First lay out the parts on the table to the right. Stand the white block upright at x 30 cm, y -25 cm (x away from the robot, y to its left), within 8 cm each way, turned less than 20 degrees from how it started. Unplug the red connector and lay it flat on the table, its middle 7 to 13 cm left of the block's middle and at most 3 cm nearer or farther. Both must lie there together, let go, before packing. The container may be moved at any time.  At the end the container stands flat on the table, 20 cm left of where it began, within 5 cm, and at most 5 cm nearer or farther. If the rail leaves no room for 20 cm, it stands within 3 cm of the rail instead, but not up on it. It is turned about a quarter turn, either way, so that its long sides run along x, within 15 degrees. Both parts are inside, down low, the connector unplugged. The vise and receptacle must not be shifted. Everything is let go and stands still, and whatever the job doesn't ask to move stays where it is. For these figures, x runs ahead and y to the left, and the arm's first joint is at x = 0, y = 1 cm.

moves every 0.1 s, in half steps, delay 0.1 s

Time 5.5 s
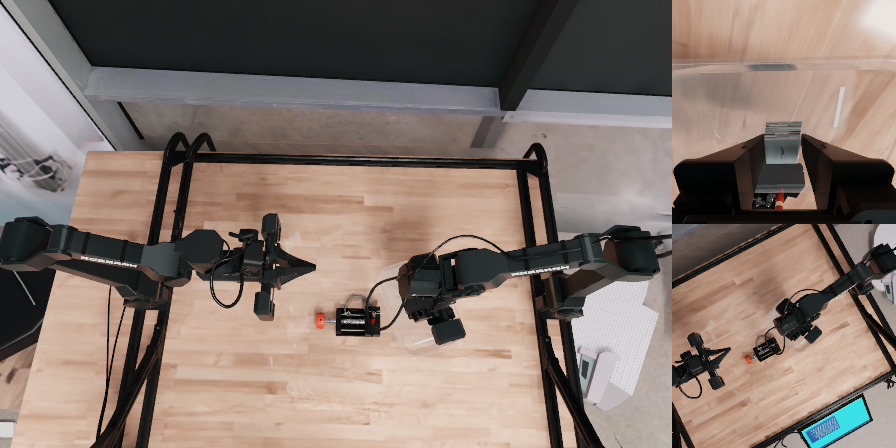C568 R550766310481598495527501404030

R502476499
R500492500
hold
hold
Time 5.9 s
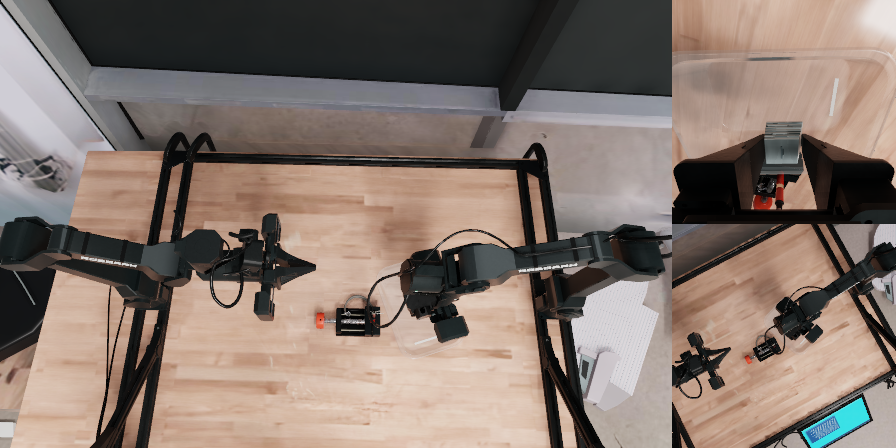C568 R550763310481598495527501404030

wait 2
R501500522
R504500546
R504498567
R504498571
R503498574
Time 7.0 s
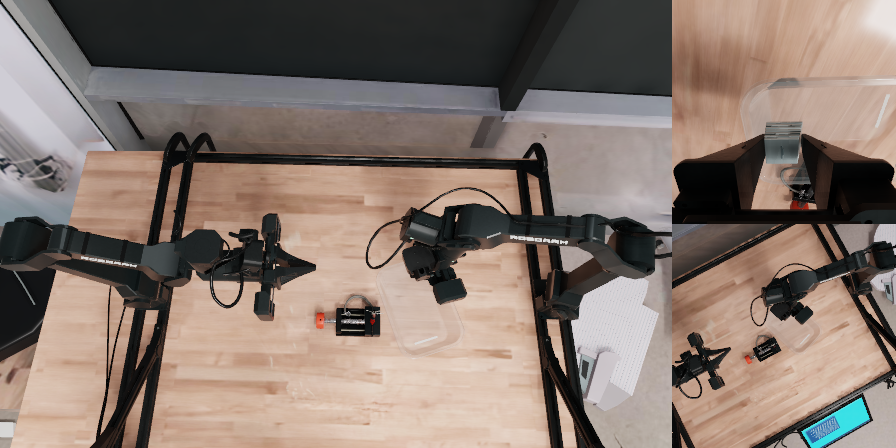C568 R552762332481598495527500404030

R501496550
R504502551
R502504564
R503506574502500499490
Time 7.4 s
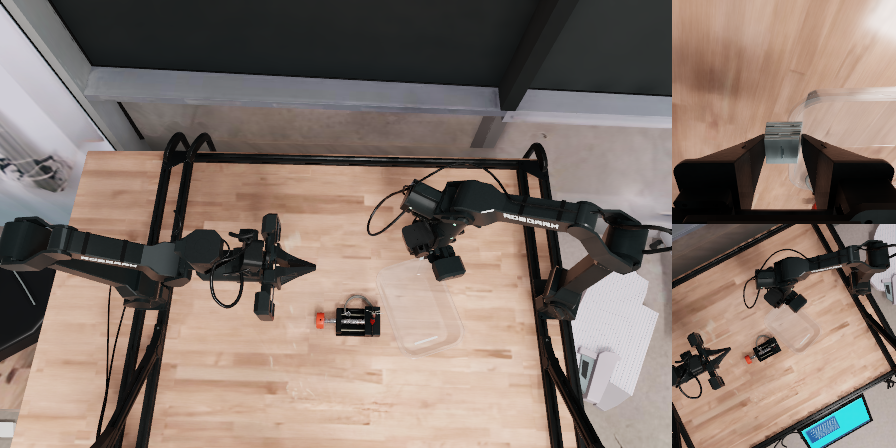C568 R552762344481598494527500404030

R503502549
R503510549
R502518559
R501524571
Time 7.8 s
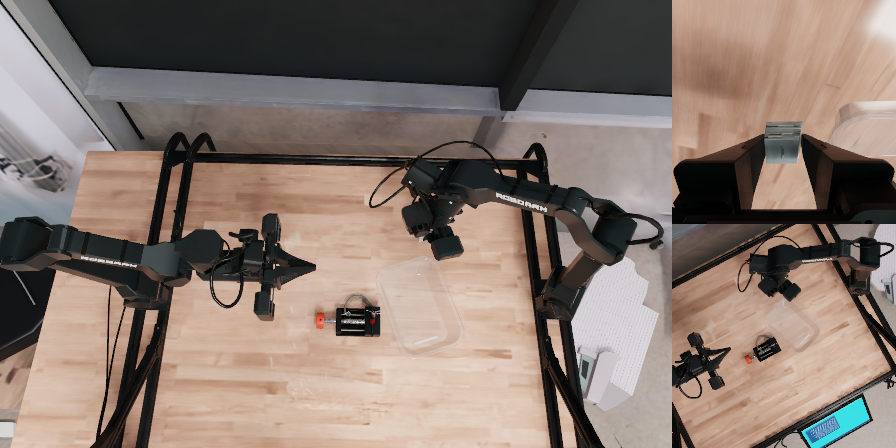C568 R553765356482598495527500404030

R502516547
R502516547
R501522557
R503526570503500501490
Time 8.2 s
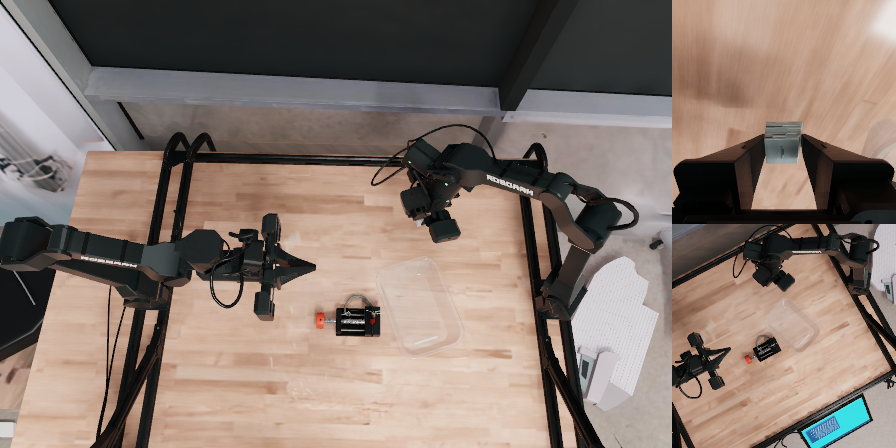C568 R553769367482598494527499404030

R504518546
R502520536
R500524532
R501526534
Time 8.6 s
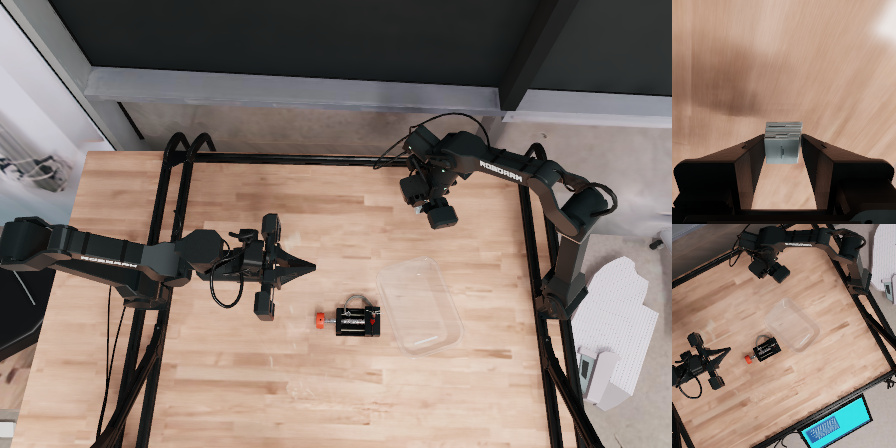C568 R554774375481598495527500404030

R501520530
R501516522
R500510512
R500510507
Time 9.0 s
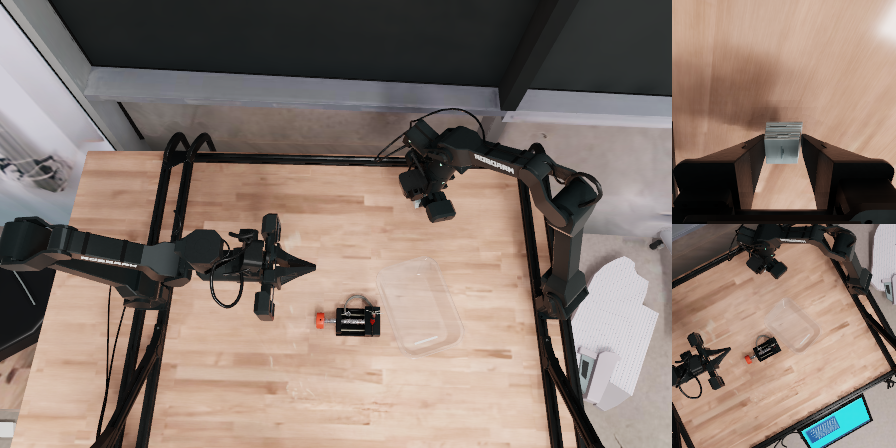C568 R554777379481598495527500404030

R500510507
R500512507
R500510507
R501510506
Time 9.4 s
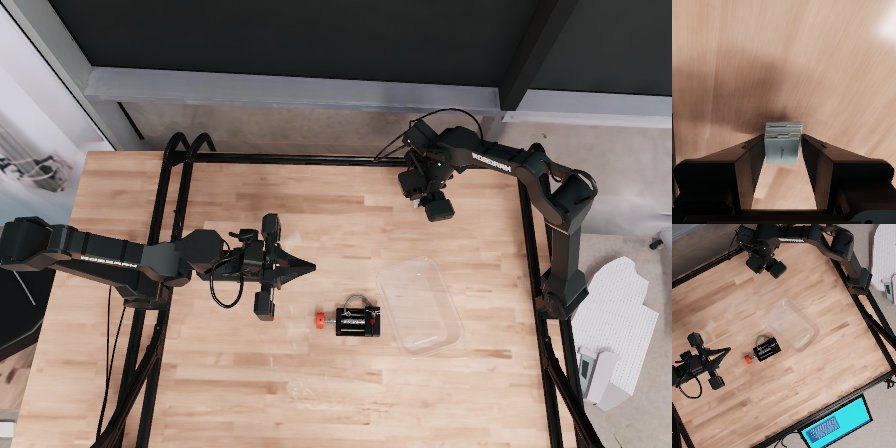C568 R554779381481598495527500404030

R500510507
R500510507
R501506502
hold
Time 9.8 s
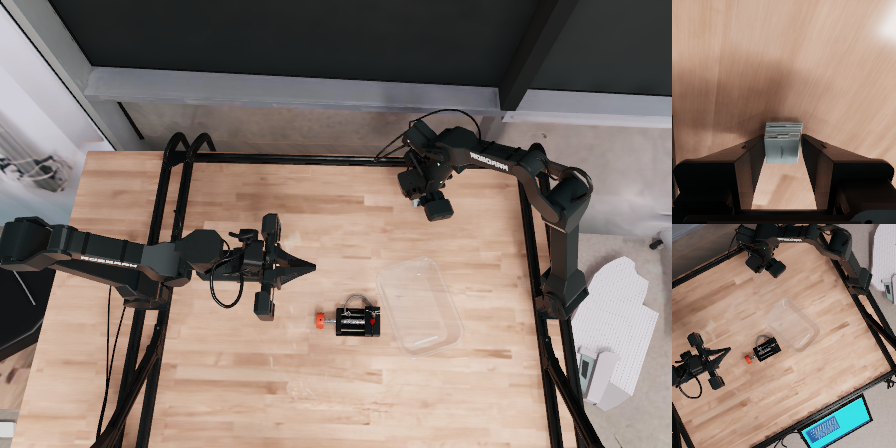C568 R554781382481598495527500404030

hold
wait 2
R500498500500500500521
R500500500500500500521
R498500501500500500518
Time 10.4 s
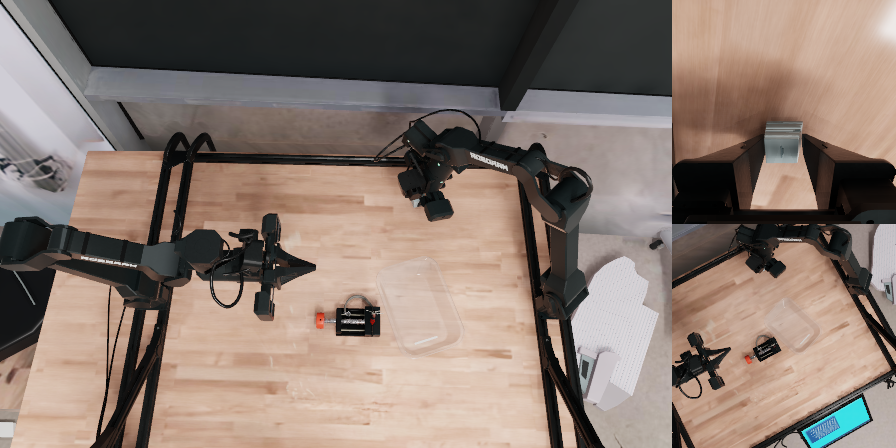C568 R554781381481598495527500404047

hold
hold
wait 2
R500478500
R502456499
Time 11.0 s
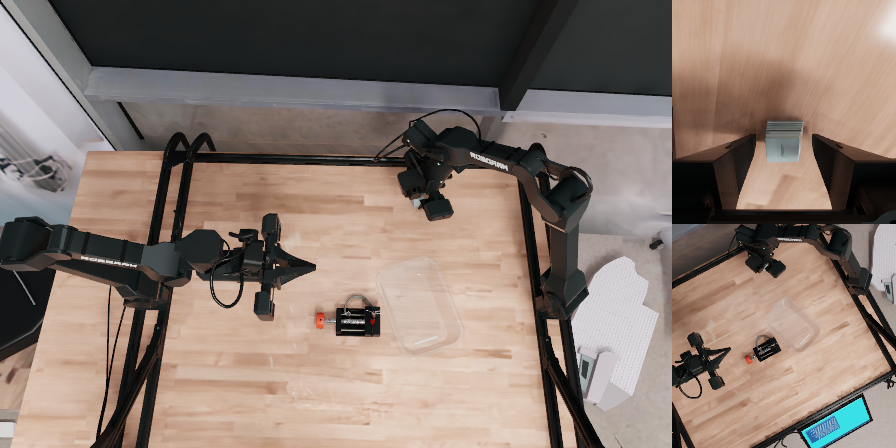C568 R553780382481598495527500404049

R497434479499498510500
R492422458495494519500
R485440442493490527500
R483462434490488531500
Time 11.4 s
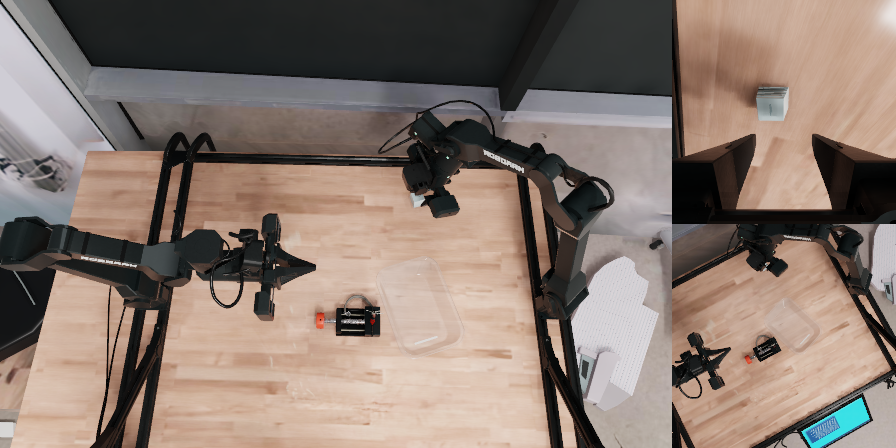C568 R552766375471595491530500405049

R490484455493492520500
R489486453493492520494
R485484442491490524494
R486486448491492521500
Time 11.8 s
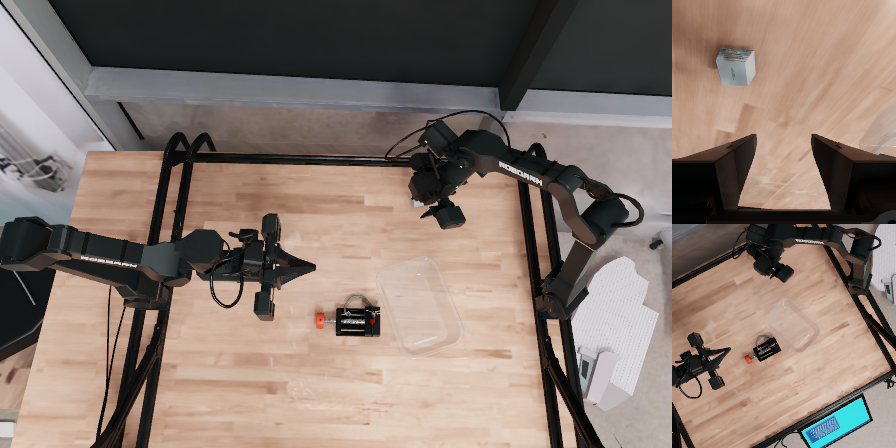C568 R549763364456588483536500407045

R486488448491492521500
R484490440491492524500
R482490441490492522500
R482492441490492519500
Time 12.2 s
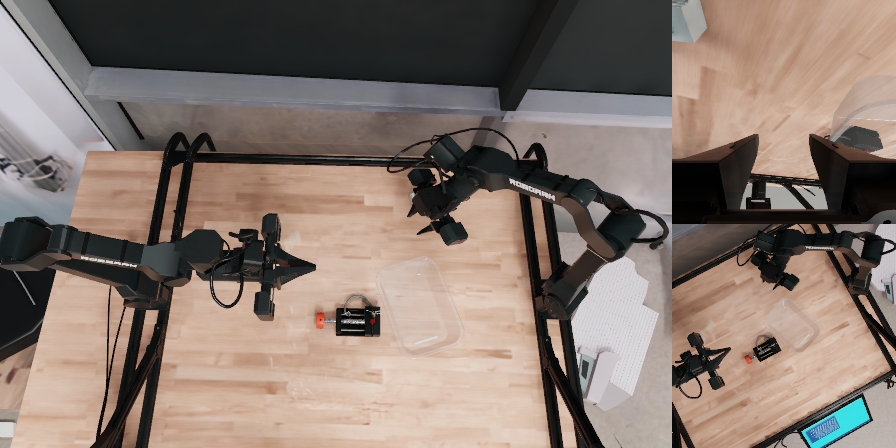C568 R546761353444579475541500409044

R481494435490492519500
R478494430489490520500
R476494431490492519500
R476498431490492519500
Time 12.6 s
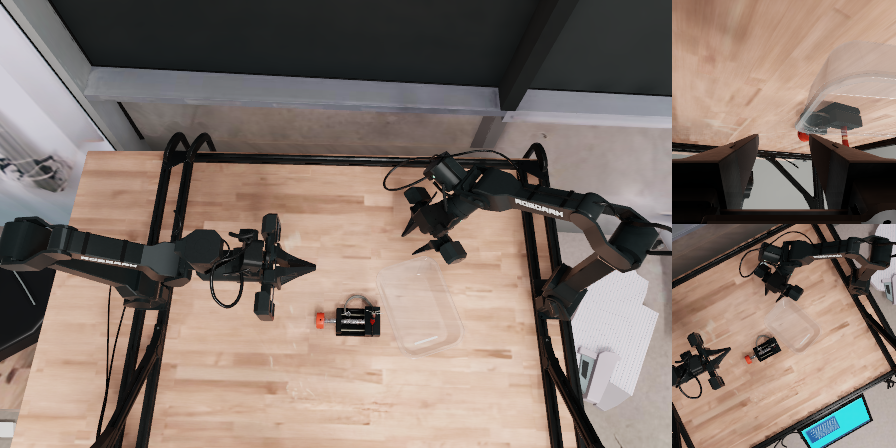C568 R542760340436569467546500411044

R475500429490494519500
R485500458494496510500
R485500458494496510500
R479500443494494513500
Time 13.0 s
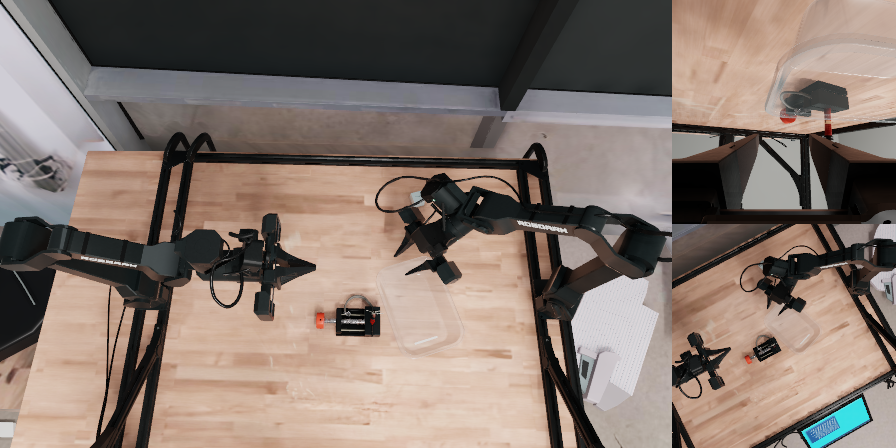C568 R538760329431562462549500413044

R475502429491492517500
R484498456494496510500
R489500465493498508500
R486500464494496510500
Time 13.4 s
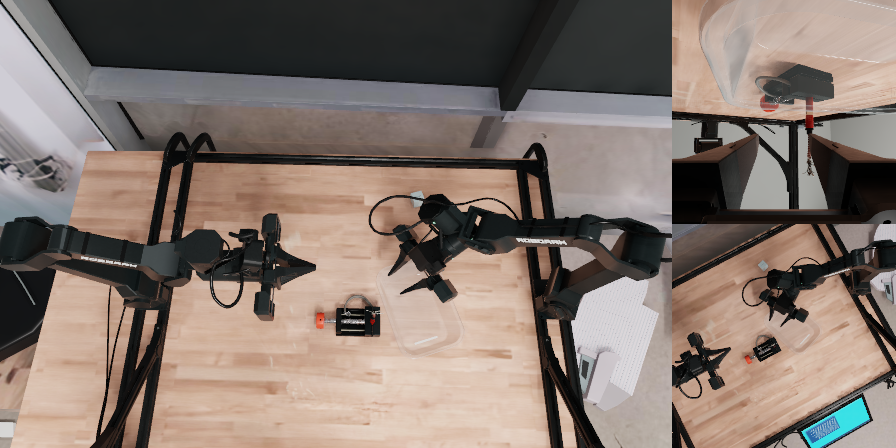C568 R534760319428554457552500414044

R486500460494496510500
R488500468495498507500
R491502473497498506500
R494502482
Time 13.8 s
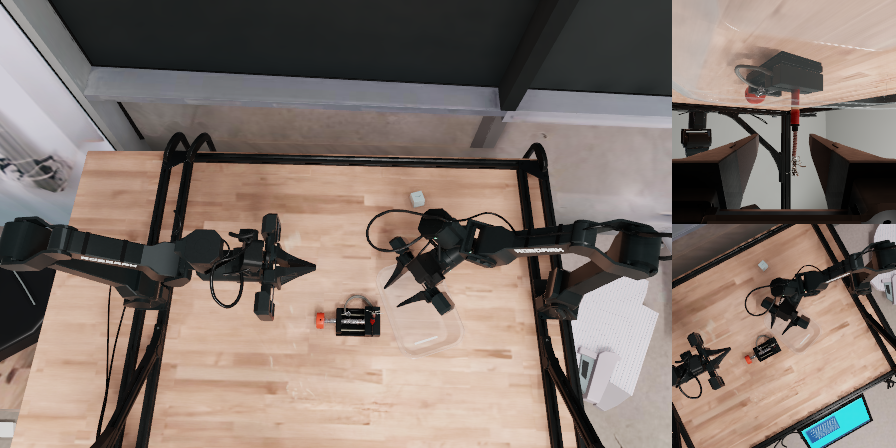C568 R531760312425547453553500415044

R495502487499498503500
R496502489497498502500
R496502489
R496500489498500504500
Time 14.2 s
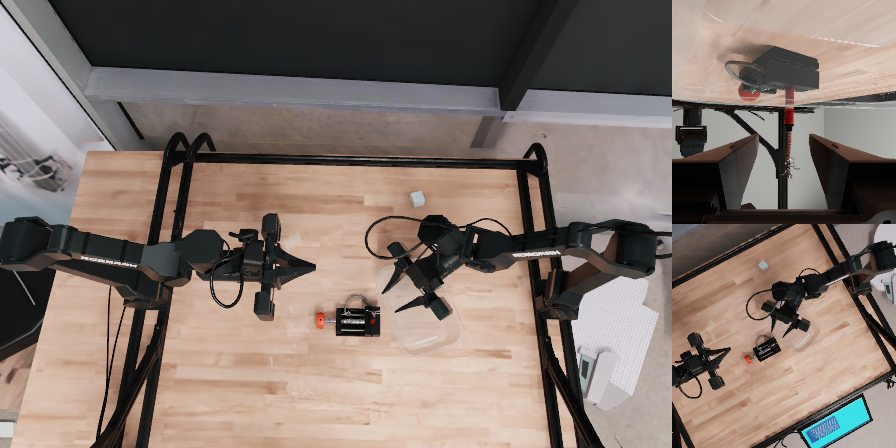C568 R530760310425545452554500416044

R496500489
R497500488499498503500
R498500492
R500502496
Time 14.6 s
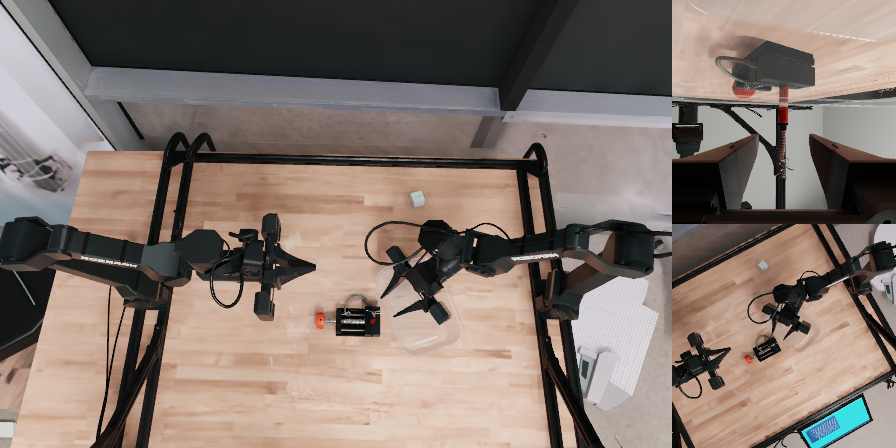C568 R530760307425544451555501416044

hold
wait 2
R489506493
R477512483
R466514478
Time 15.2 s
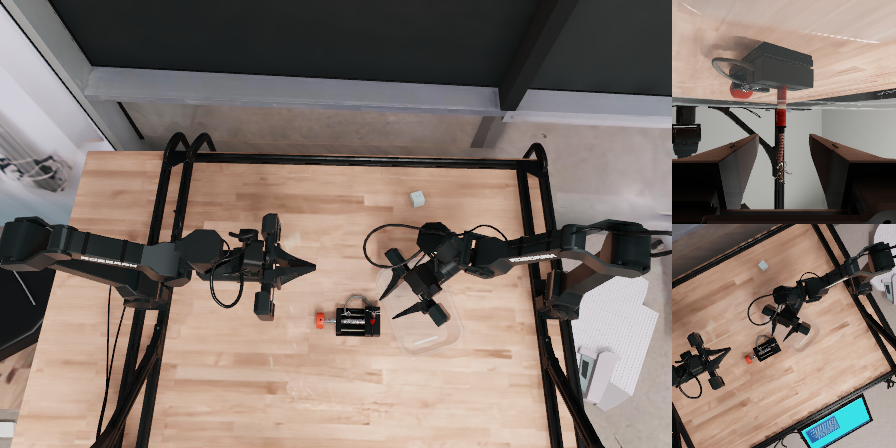C568 R528762306425544451555500416044

R462516478
R468514481
R474512483498502501500
R486506492498500501460
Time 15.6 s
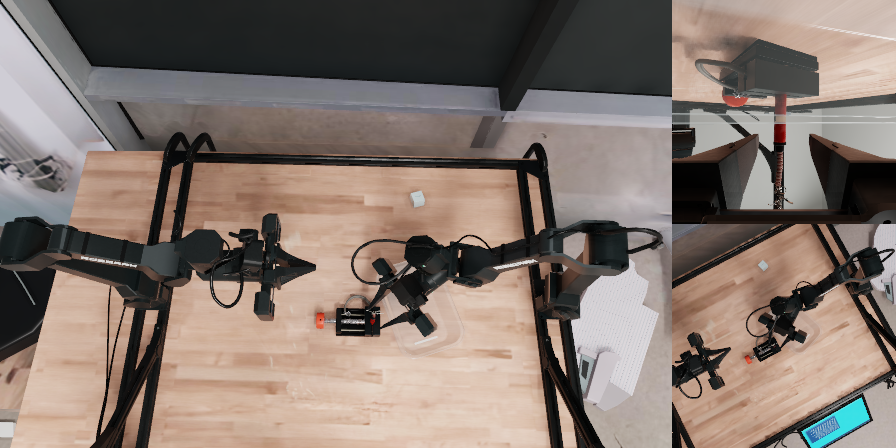C568 R522765302425544451555501416044

R493500500498500501460
R498498501501500502470
R498500501500502500490
R501500497500500500490
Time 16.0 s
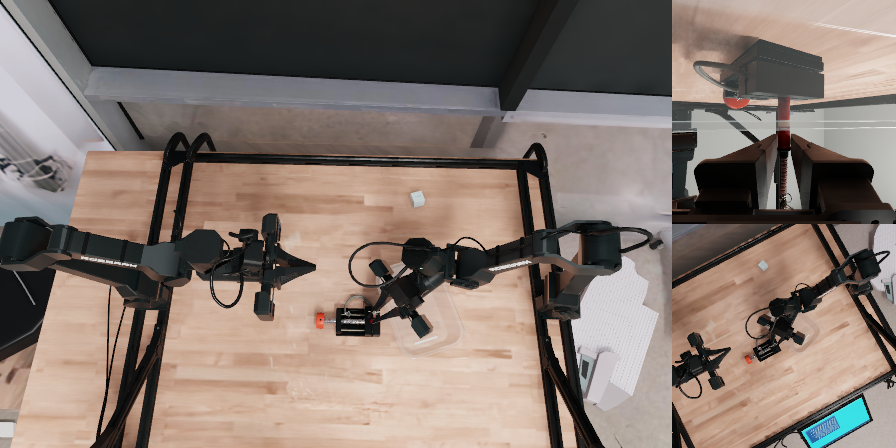C568 R521765302424543451554500416011

R501500497500500500491
hold
R502500503
R501500506
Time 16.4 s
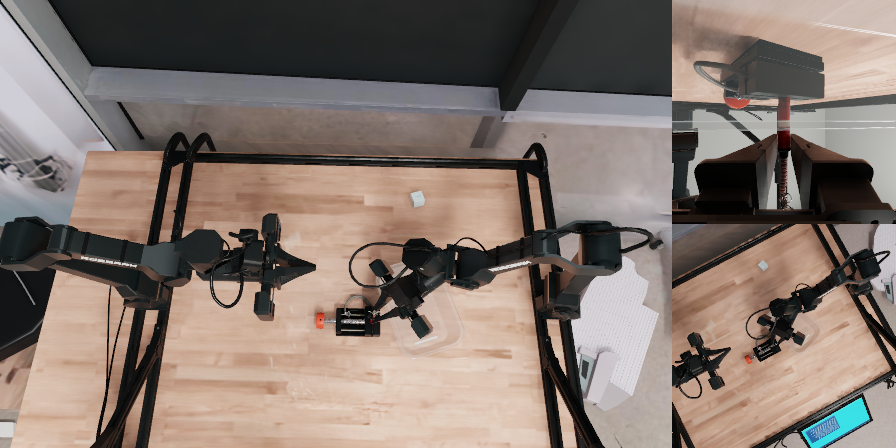C568 R521765302424543452554500416011

R501452506
R504404502
R501422502
R500474500
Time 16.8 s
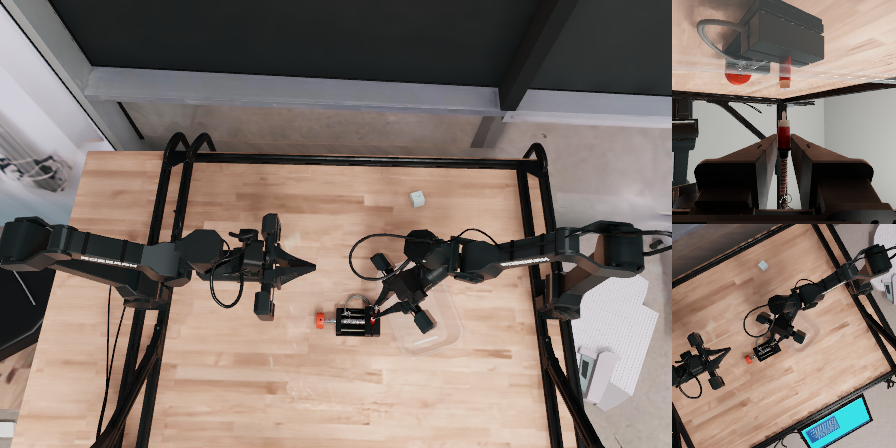C568 R521753303424543451554500416011

hold
hold
R508502514503502494491
R516504528508504486491
R527508547514510476491
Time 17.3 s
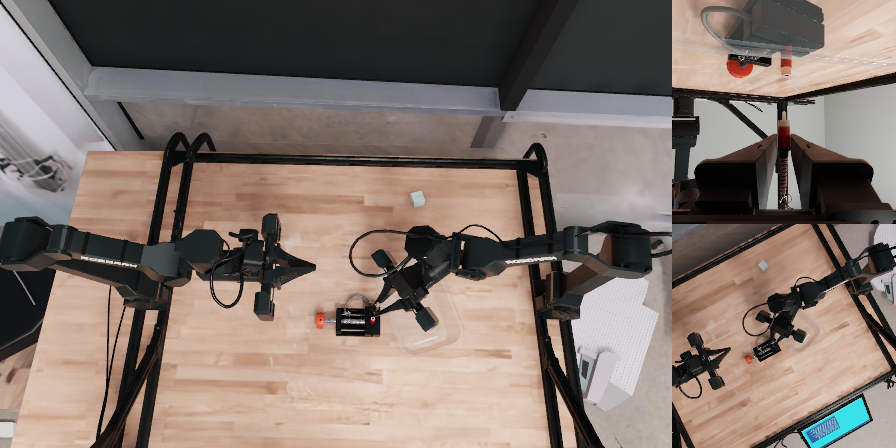C568 R523754305426548453553499415011

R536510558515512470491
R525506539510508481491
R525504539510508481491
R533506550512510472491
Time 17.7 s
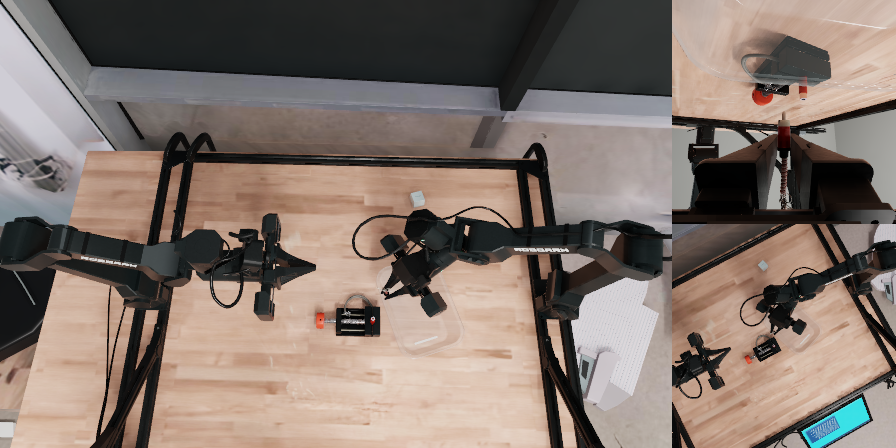C568 R528755314432562462548498412010

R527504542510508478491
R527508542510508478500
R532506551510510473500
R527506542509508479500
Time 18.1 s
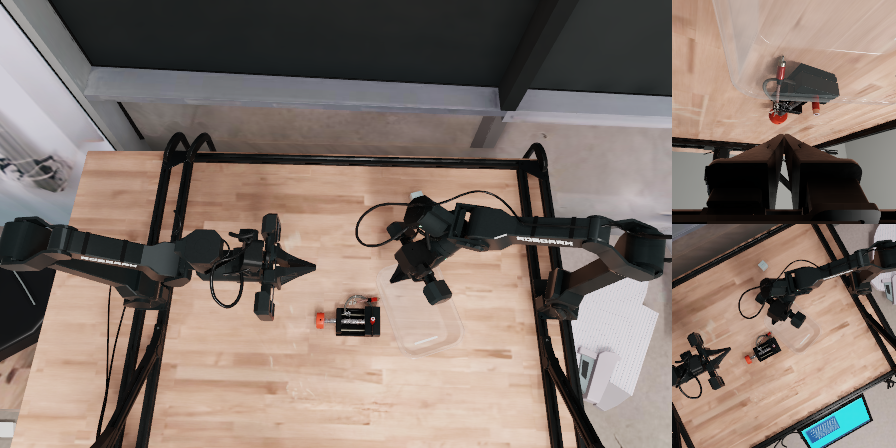C568 R535756324443577471541497409000

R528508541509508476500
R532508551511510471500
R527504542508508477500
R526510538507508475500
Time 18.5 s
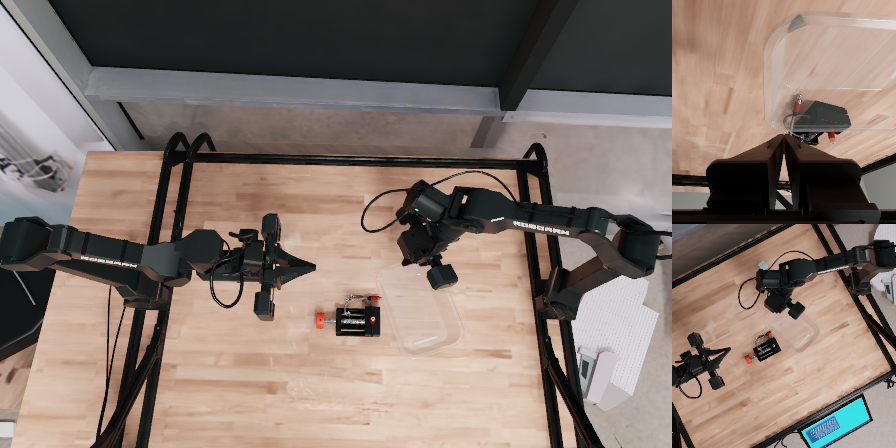C568 R541758333456587479536496407000

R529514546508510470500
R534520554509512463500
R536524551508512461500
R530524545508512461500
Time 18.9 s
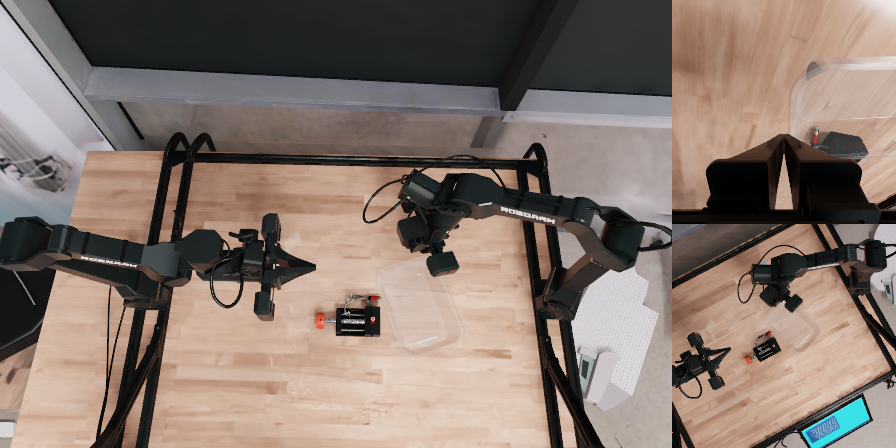C568 R547761342476596486528493404000

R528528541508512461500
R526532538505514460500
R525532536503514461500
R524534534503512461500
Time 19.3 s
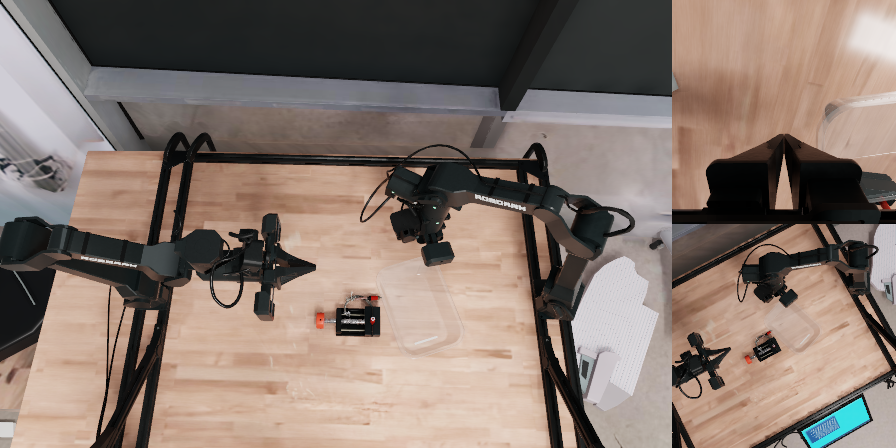C568 R552767349502600490517490402000

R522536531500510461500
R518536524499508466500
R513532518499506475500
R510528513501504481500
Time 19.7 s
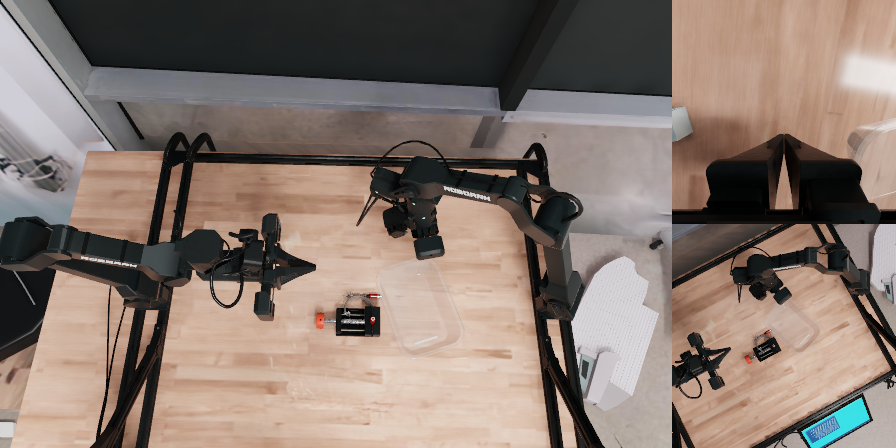C568 R556774354525596490509487401000

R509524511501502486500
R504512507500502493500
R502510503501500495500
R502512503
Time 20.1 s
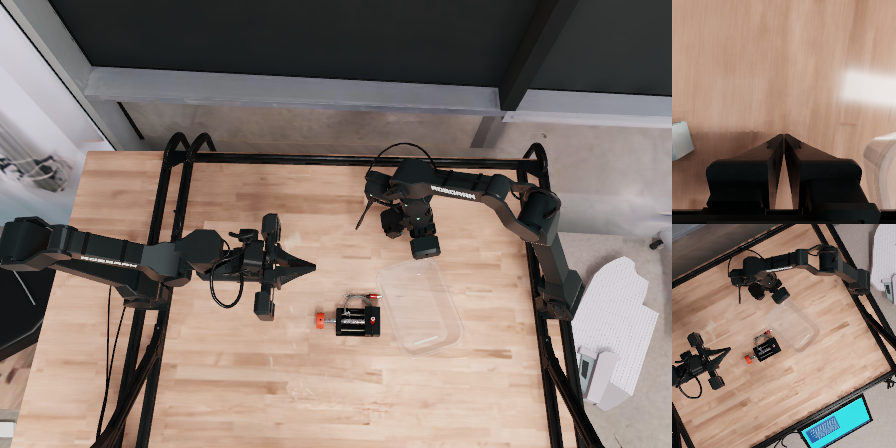C568 R557777356530595490507487401000

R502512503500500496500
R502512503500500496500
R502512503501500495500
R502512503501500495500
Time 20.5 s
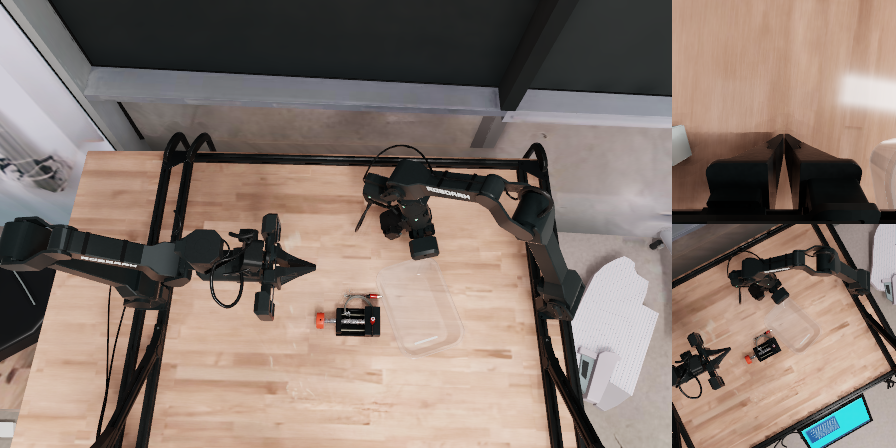C568 R557779356533594490507487401000

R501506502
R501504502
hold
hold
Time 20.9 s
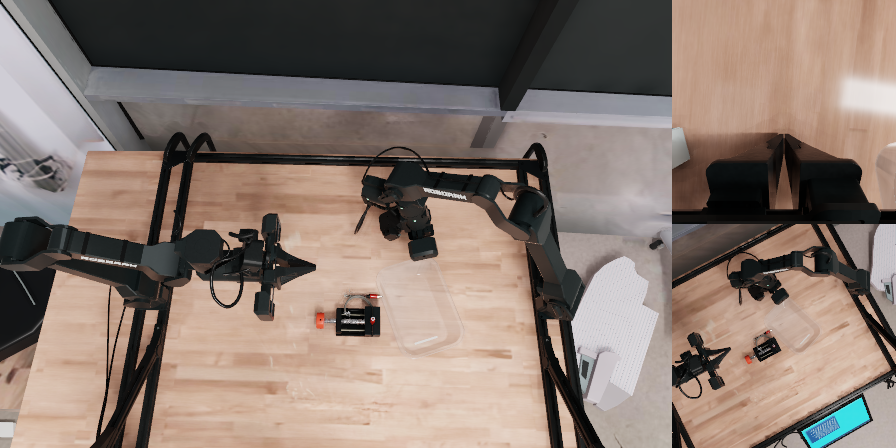C568 R558781357535593491507487401000

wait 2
R495480496496498505514
R489460493493496511509
R477436481486492520521
R467426471482488524514
R462438457480488525517
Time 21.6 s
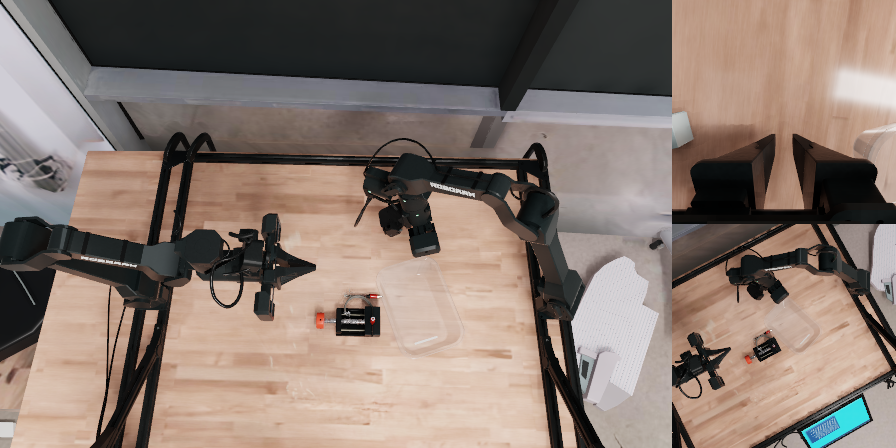C568 R554770354525595484513480403022

R459456452481490523510
R469474462484492516505
R474484467486492512500
R477492467490494510500
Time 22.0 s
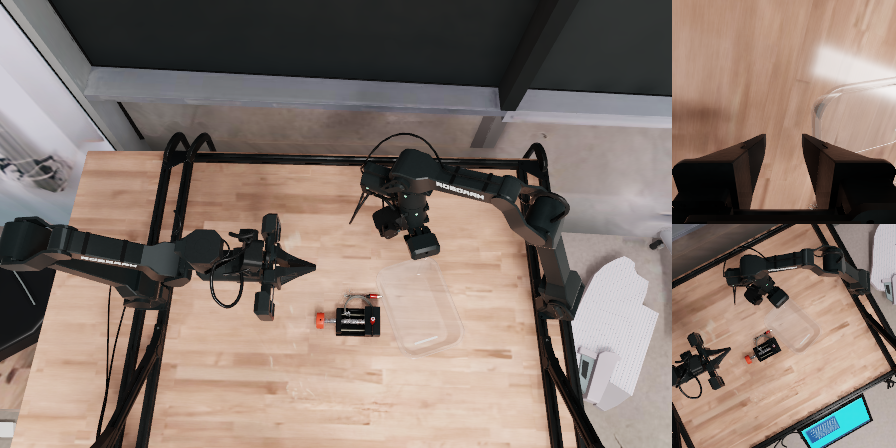C568 R547764346515595474521471407031

R478494469489496509500
R482494476491496508500
R486496483494496506500
R489498488496496505500
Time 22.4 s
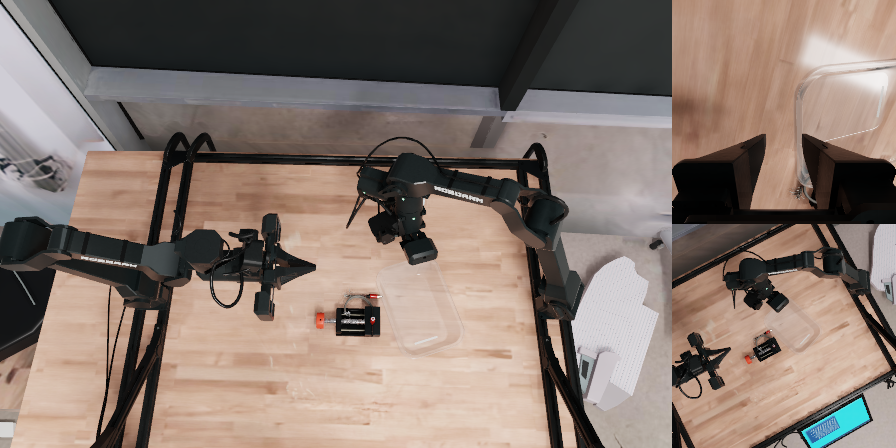C568 R543763341511594468525467409031

R491498489
R491498489497498502500
R491498489495500503500
R491498489
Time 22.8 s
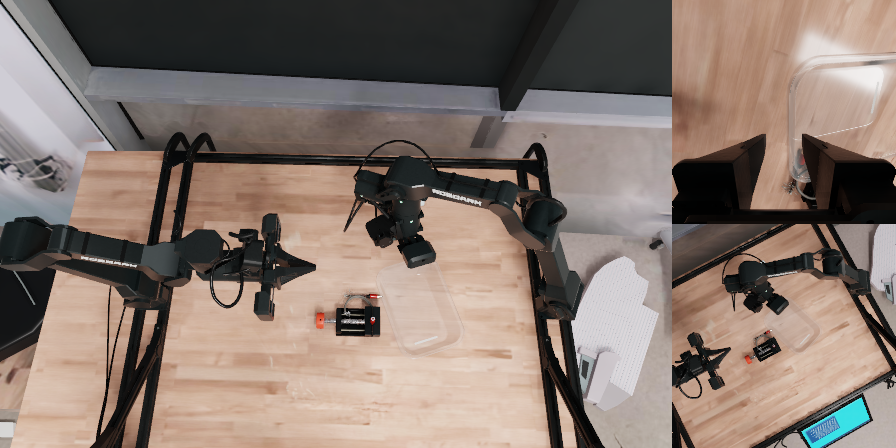C568 R542763339510594466527465410031

R492498491498498504500
R495498491
R497498495
hold
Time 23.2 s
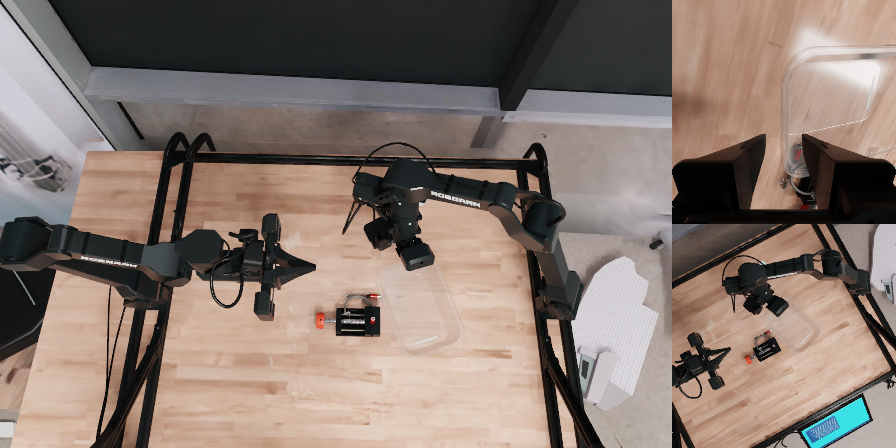C568 R541763337509593465528464411031

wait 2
R500514496
R501530490
R503542485497502499500
R502542483
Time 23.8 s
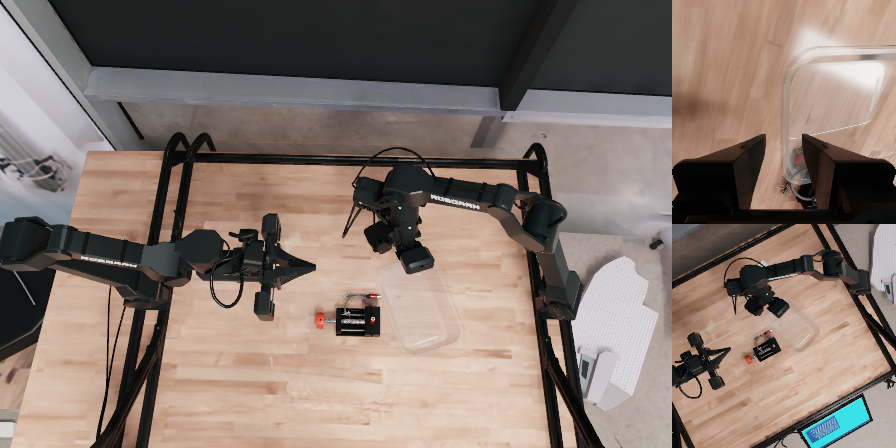C568 R541768335508593465528464411031

R501528490
R501522490
R503524489
R503518494
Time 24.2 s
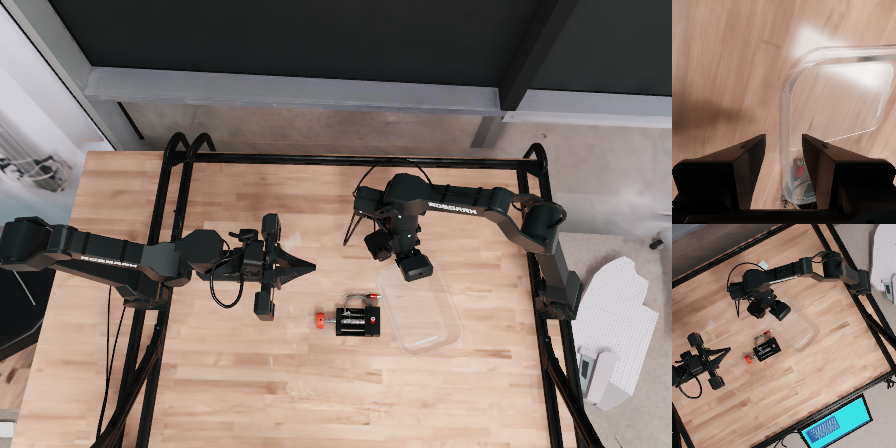C568 R542773333508593464528463411031

R499506498500500500469
R500500500500500500469
R502500499500500500482
R500500500500500500495
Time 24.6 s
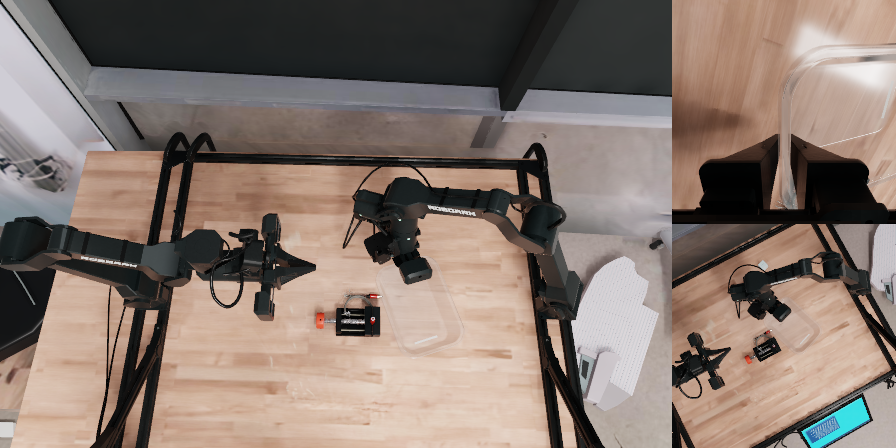C568 R541774333508593464528464411007

R502500499500500500495
R500500500500500500495
R500486500
R502472499
R502470499
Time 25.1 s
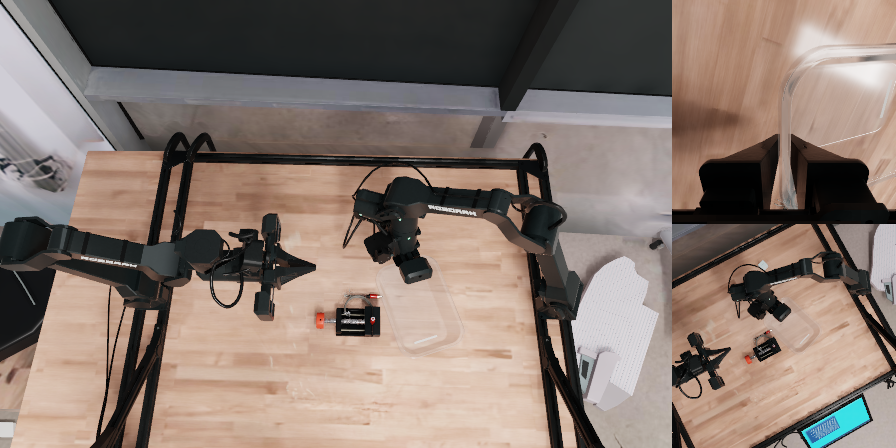C568 R541772333508593464528464411007

R500472500
R500484500
R500494500
hold
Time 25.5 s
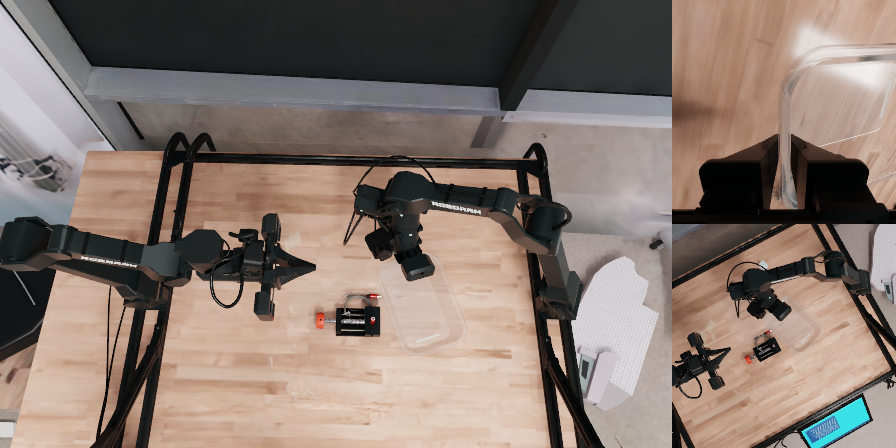C568 R542768333508593464528463411007

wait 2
R506500494500508500495
R513500486500514500495
R519500477500526500495
R525498472498534501495
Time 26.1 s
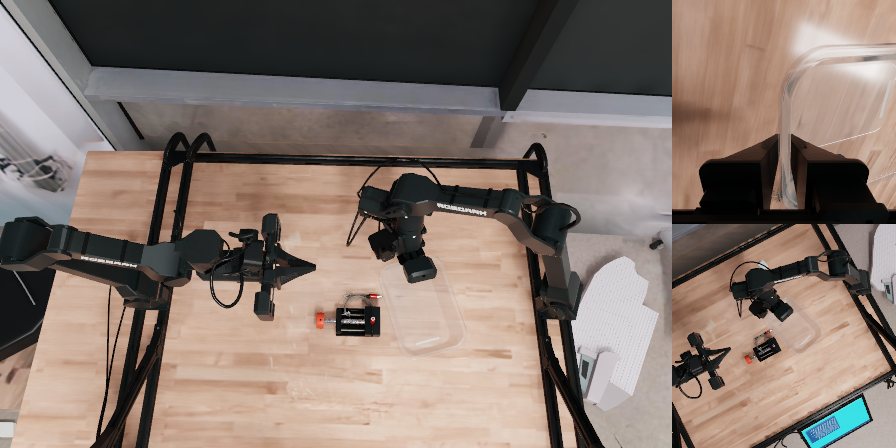C568 R544768330505593464520464409007

R529498467498538501495
R528500465498538501495
R527500463498538501495
R529500462497540499495
